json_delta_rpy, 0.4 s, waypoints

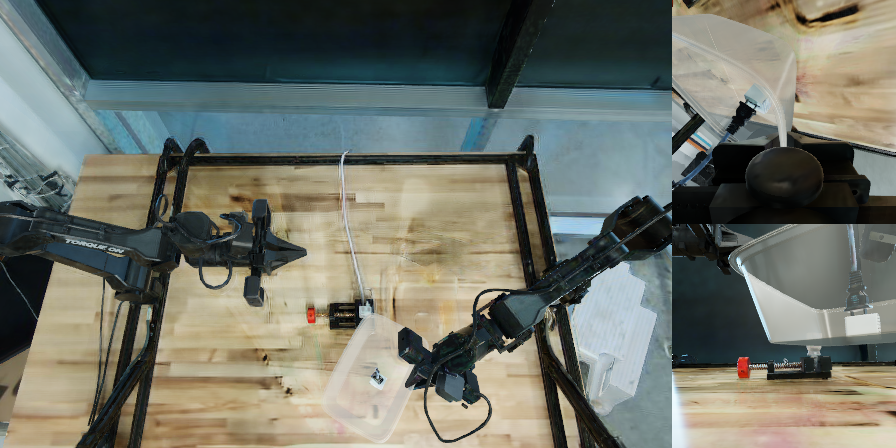R 332 206 105, 62 38 -68, -78 40 -49, 5. Camera 462 305 1038, 2 -42 -91, -100 -1 -2

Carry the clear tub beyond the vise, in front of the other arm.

{"arm": {"position": {"x": 159.0, "y": 19.1, "z": 2.1}, "rotation": {"roll": -0.4, "pitch": -0.6, "yaw": -20.3}, "grip": 0.00}}
